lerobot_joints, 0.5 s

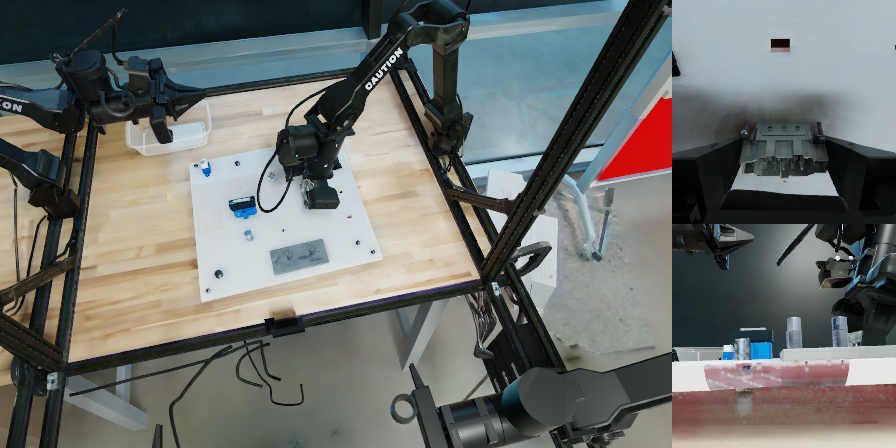R joints 16 104 62 -33 5 15, 361 88 47, 29 0 -96, -1 100 -1, 62. Camera 440 708 838, -13 -55 -83, -97 22 0
{"j1.pos": 15.9, "j2.pos": 103.9, "j3.pos": 62.4, "j4.pos": -32.5, "j5.pos": 4.8, "j6.pos": 14.8, "grip.pos": 78}

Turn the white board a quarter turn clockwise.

{"j1.pos": 17.7, "j2.pos": 105.2, "j3.pos": 65.0, "j4.pos": -33.8, "j5.pos": 7.2, "j6.pos": 21.2, "grip.pos": 28}
